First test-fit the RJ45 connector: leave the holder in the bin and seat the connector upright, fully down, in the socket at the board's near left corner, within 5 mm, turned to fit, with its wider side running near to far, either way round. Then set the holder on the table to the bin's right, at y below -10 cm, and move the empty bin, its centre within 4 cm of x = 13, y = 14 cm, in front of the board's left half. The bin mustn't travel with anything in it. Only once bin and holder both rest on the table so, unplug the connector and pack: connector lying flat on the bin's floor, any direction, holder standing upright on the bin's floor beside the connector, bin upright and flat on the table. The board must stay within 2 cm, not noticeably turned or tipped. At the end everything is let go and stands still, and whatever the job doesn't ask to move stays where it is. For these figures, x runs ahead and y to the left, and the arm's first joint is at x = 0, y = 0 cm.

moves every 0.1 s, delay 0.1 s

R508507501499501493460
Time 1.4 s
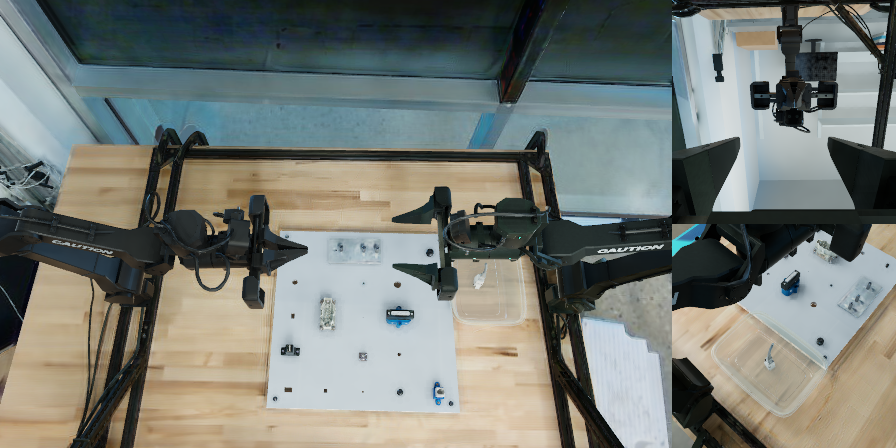C565 R523690329400508504496497400080

R517515502499501486460
R523520502498502481465
R524520502498502481485
R524521502498501480495
R524522502498501480500
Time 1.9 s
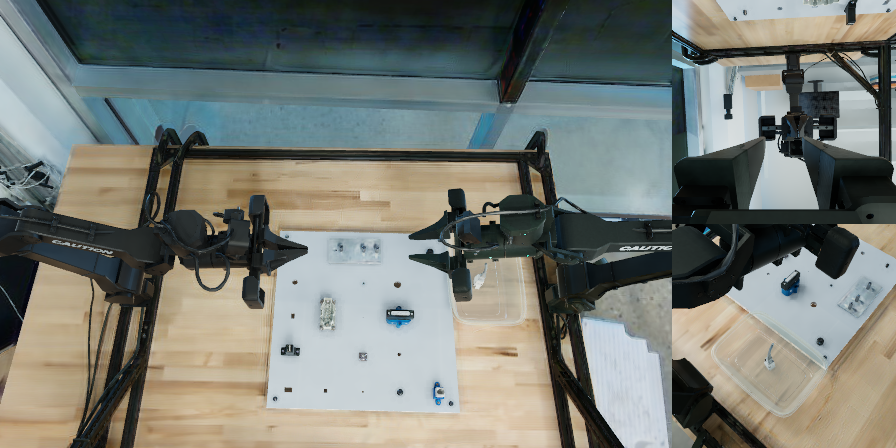C565 R533698329406534506492496400033

R525521502498502480500
R525521501498502480500
R525521502498502480500
R525521502498502480500
R525522502498502479500
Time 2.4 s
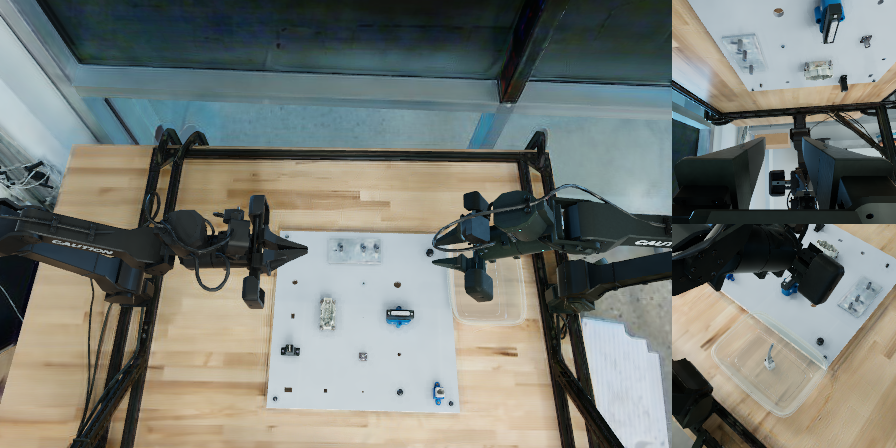C565 R545708330424564507487495401033

R526521502498502479500
R526521502498501480500
R526521502498502480500
R525521502498502480500
R525521502498501480500
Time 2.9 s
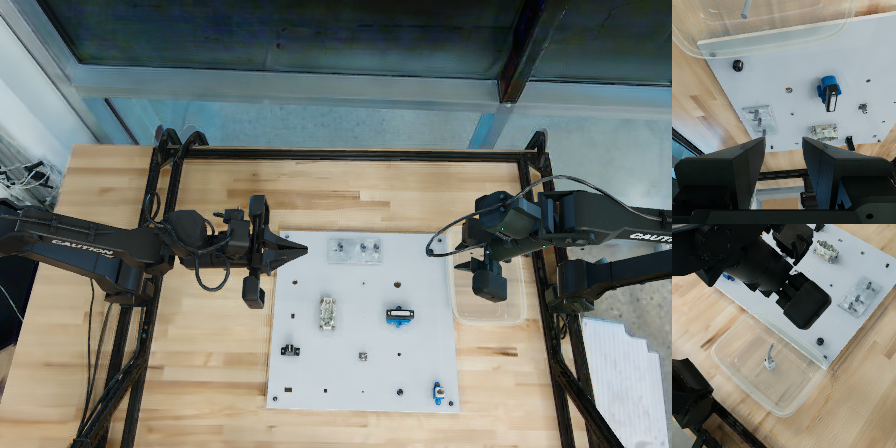C565 R559719331451587505483496402033

R525521502498502480500
R524519502498502480500
R515511501499501488500
R513510501499500490500
R513511501499501489500
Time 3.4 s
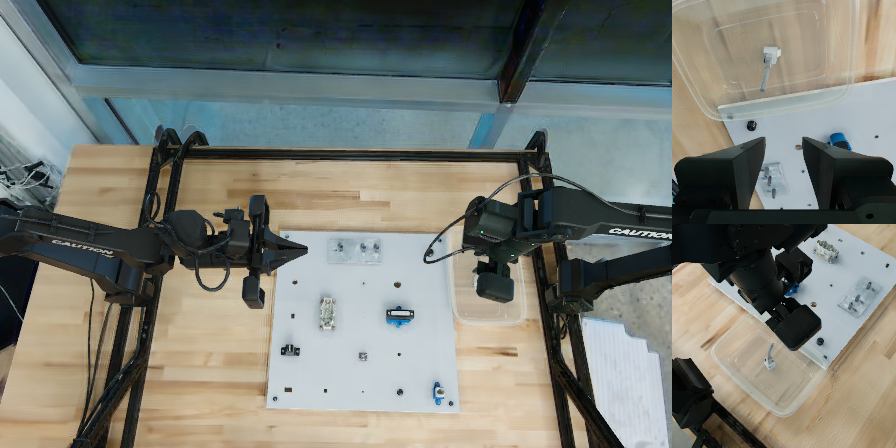C565 R569727332478597503479498402033

R514511501499501489500
R511509501499501492500
R506505500499500495500
R505504500499500496500
R506505500500500496500
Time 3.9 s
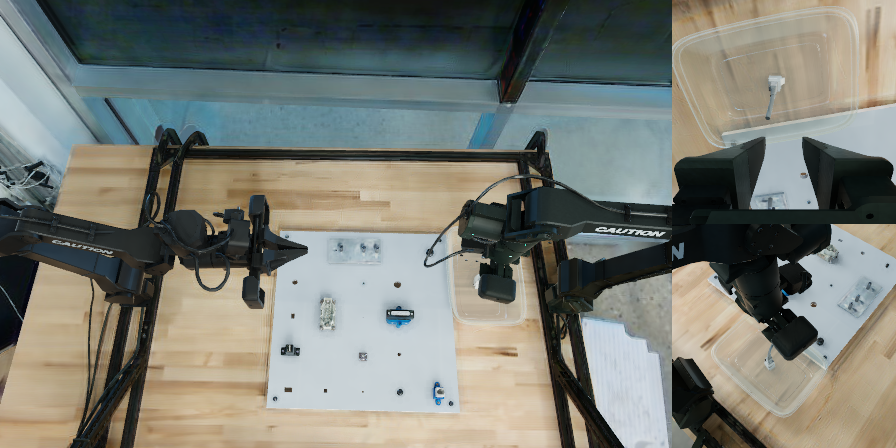C565 R575730332491600501477499403033

R506505500500500495500
R505505501500501495500
R505504501499501496500
R505504500499500496500
R505504500500500496500
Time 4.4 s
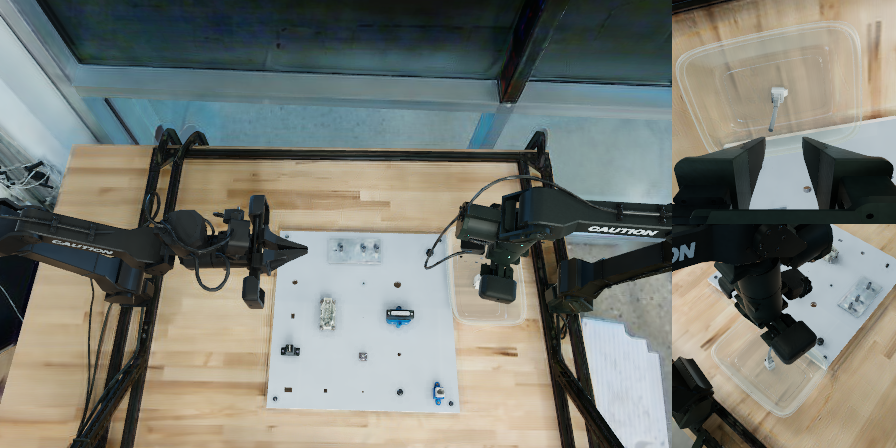C565 R577732332498600501477500403033

R503502499
hold
hold
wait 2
R502510503
R504520504
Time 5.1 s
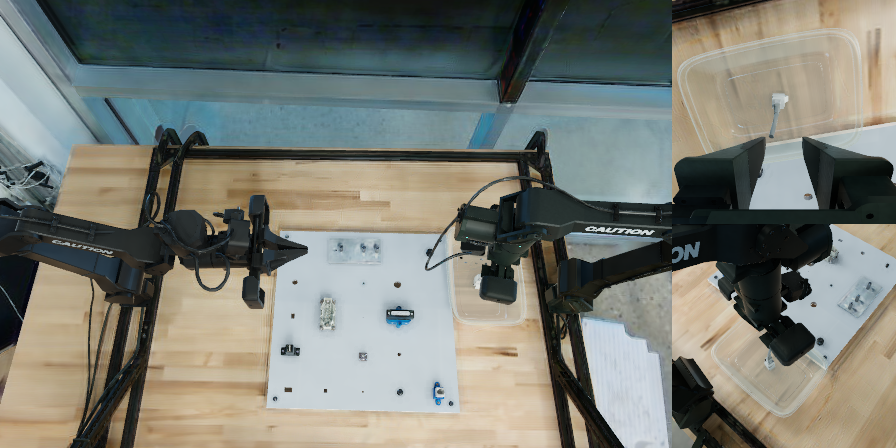C565 R578734332501600500477501403033

R505527505
R503527504
R503522503
R501518501
R500515500
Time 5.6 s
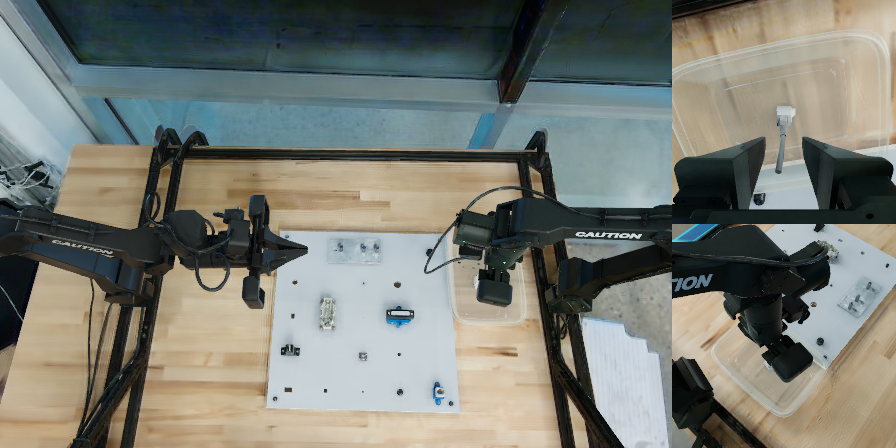C565 R580745334501600500476501403033

R500513500
R500510500
R500508500
R500505500
R500504500
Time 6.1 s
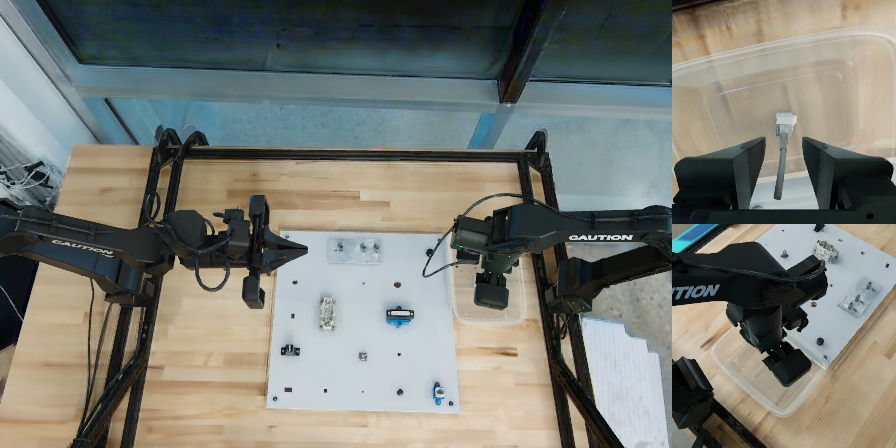C565 R580750334501600500476501403033

R500505500
R500506500
R500506500
R500505500
R499502500499500500467
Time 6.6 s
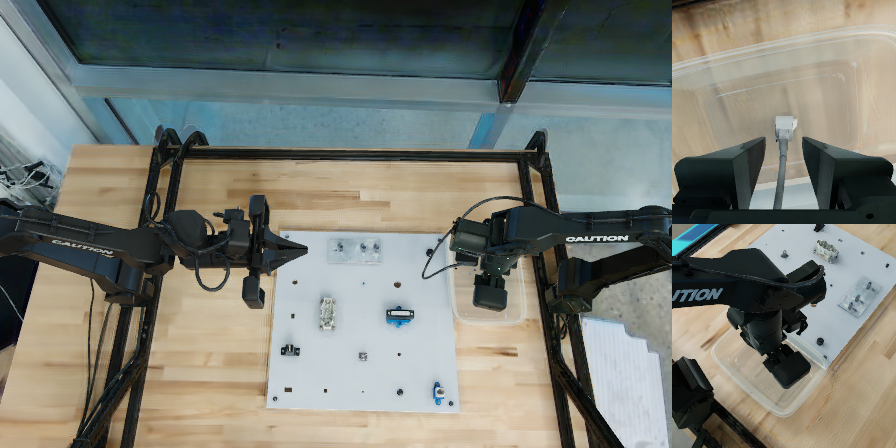C565 R580753334501600500476501403033

R500501500499500500467
R499500501500500500480
R500500500500499500493
R500499500500499500493
R500500500500500500493
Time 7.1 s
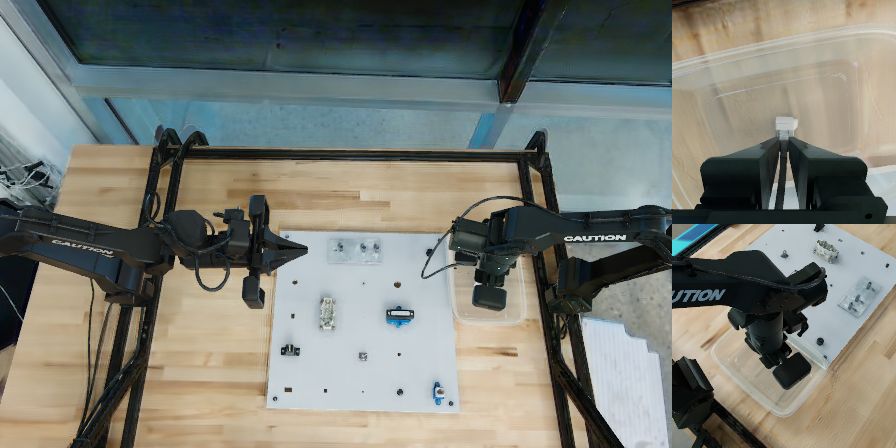C565 R580753334501600500477500403008

hold
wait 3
R500492500
R500484500
R498471497
R497463495
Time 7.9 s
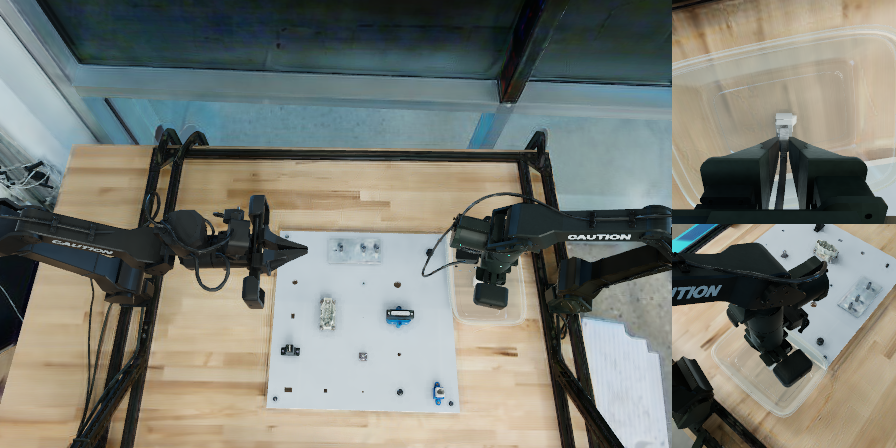C565 R580749334501600500477500403008

R492472483501498501493
R487486472502497501493
R485493469502497501493
R485496470502498501493
R484498468502497501493
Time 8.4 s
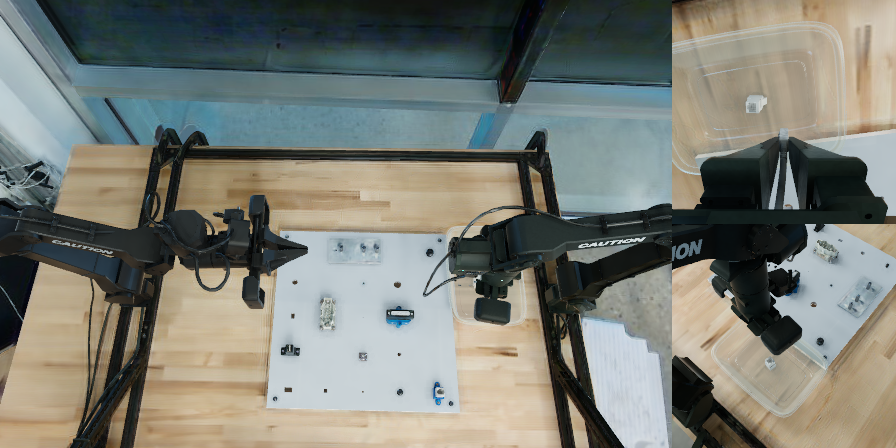C565 R575739323500600502481502402008

R484499468502497501493
R484499468502498501493
R484499468502498501493
R484499468502497501493
R484499468502497501493
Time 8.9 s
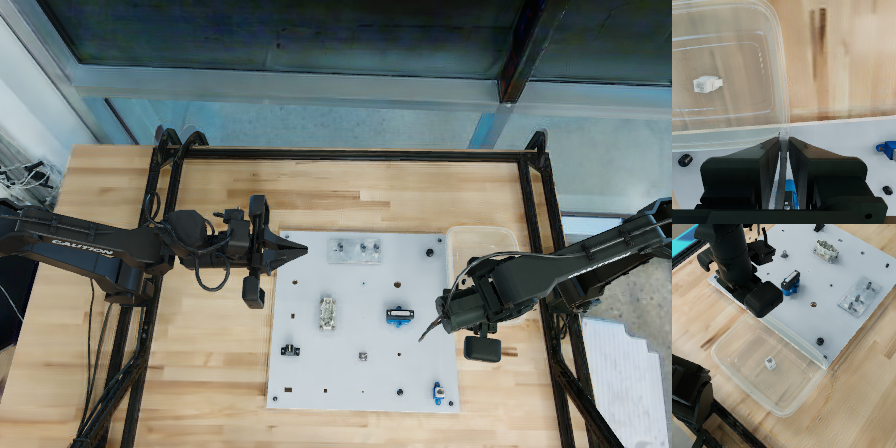C565 R567739307499600506486506401008

R484499467502497501493
R484499467502497501493
R483499467502497501493
R484499467502497501493
R485499469502498501493
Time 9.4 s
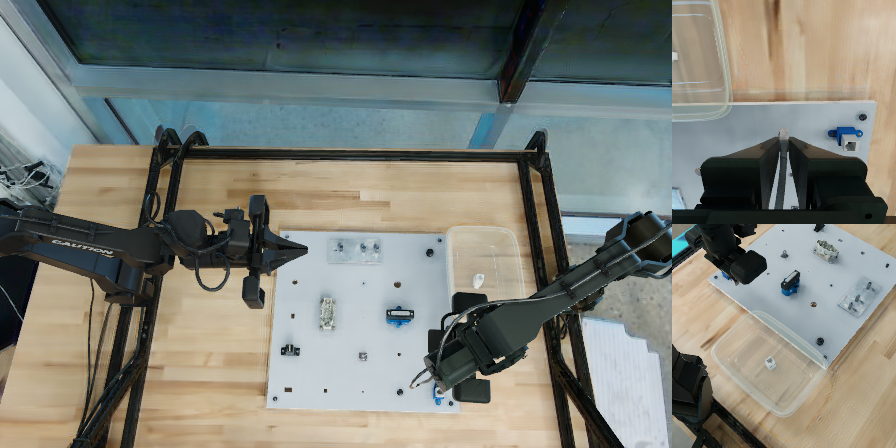C565 R558739291497600510492509401008

R491500482
R492500485501499500493
R492501484501498500493
R491500482
R493500486501499501493
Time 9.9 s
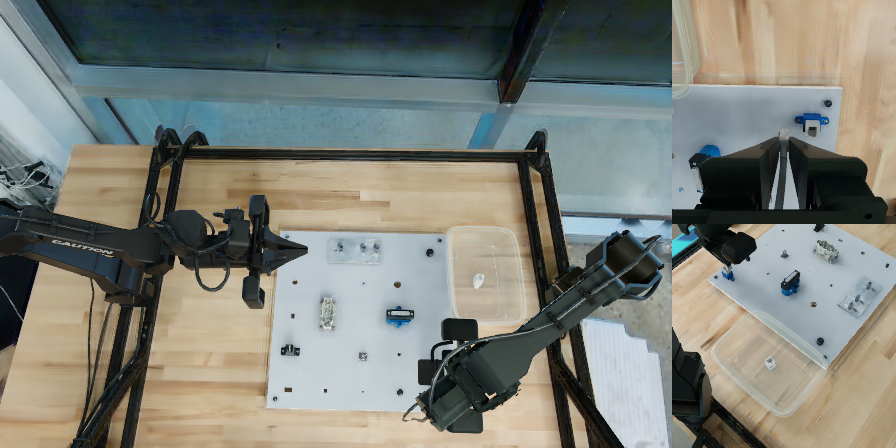C565 R553739281496599512495511401008

R494500489
R496500492
R497502495501499500493
R498504496502499500493
R498504496
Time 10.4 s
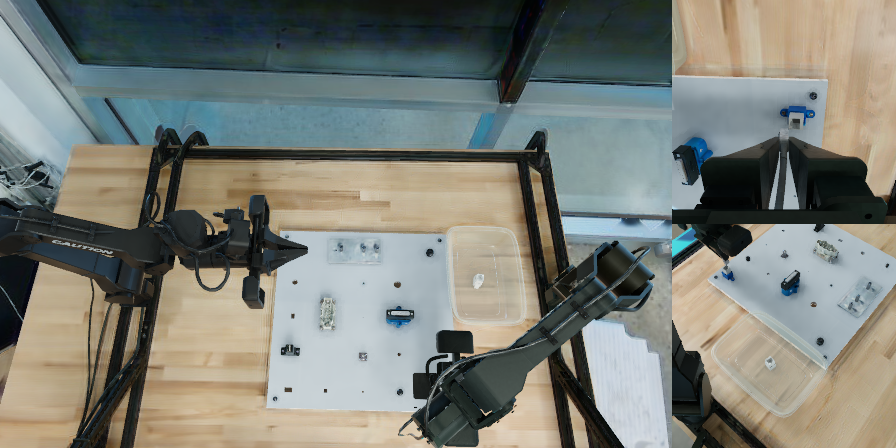C565 R551740276496599513496513401008

R498504497502500501493
R497504497
R497505496502500501493
R498503497
hold
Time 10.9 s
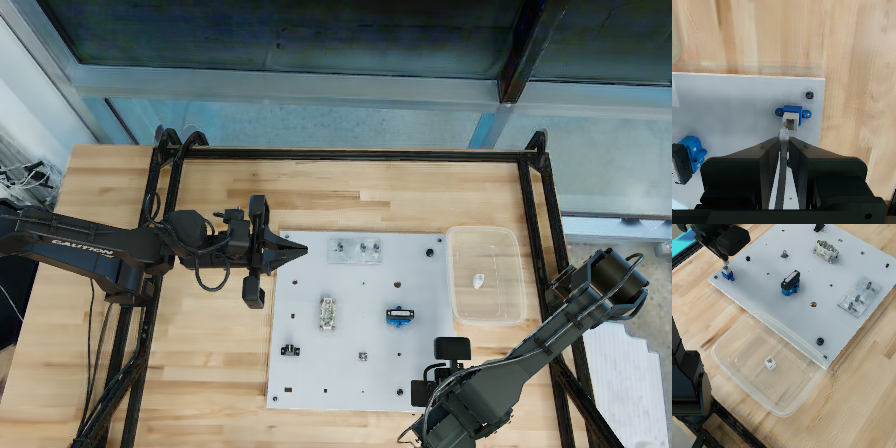C565 R550742275495599516497516401008

hold
hold
R500503500502499506493
R501506500504498511493
R502507499505498512493
R502506499505498510493
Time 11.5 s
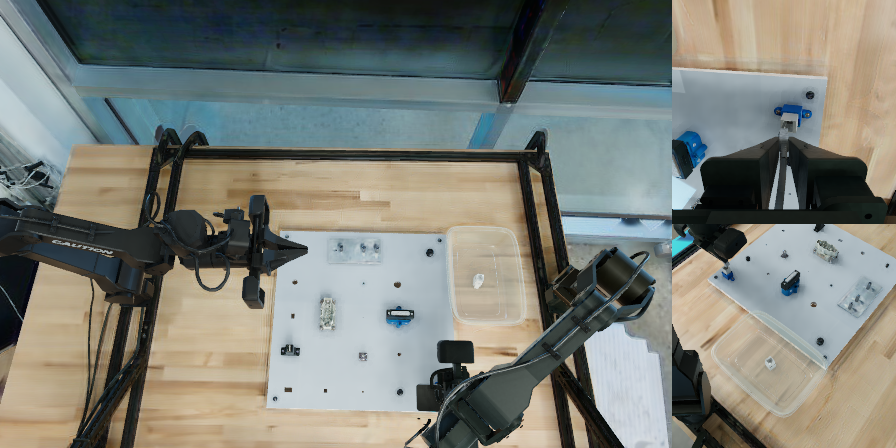C565 R550744275486597520497520402008

R503504499503499506493
R504502497
R505501496
R505501496
R504501498497500497493
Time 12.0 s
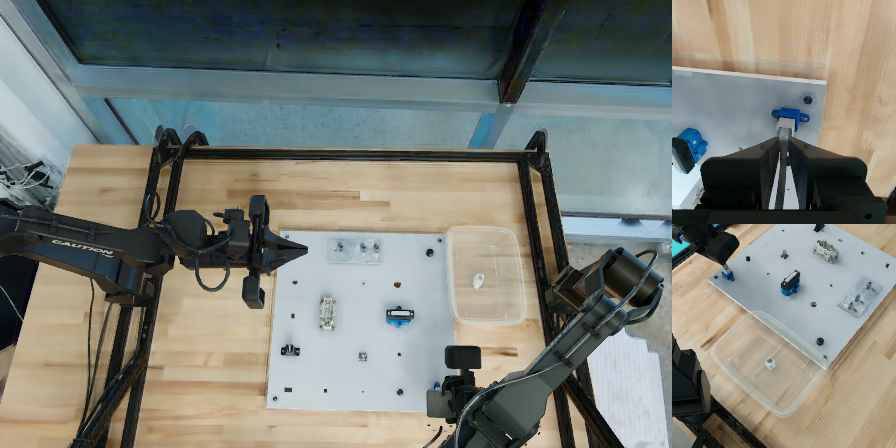C565 R551745274478595524496524403008

R501501499493501494493
R501502500489501491493
R500502500487500489493
R500502501487500489493
R500501501487501489493
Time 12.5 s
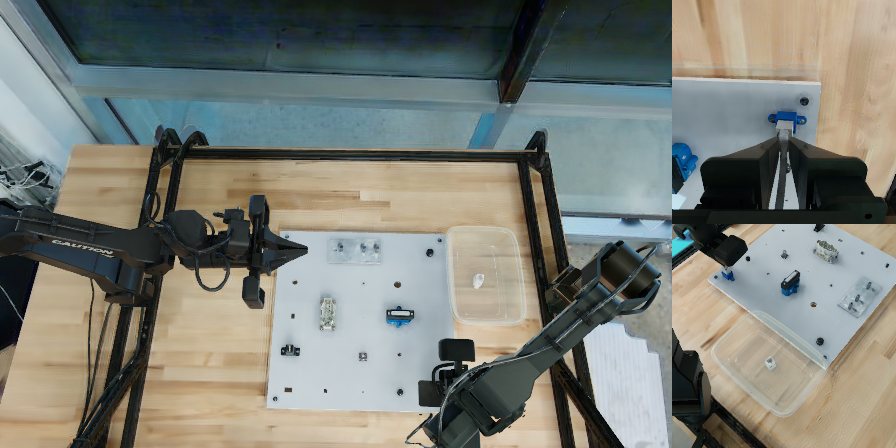C565 R551746274489599510496509401008

R500503500492500492493
R500505500496500496493
R501504499
R500504500
R499505501
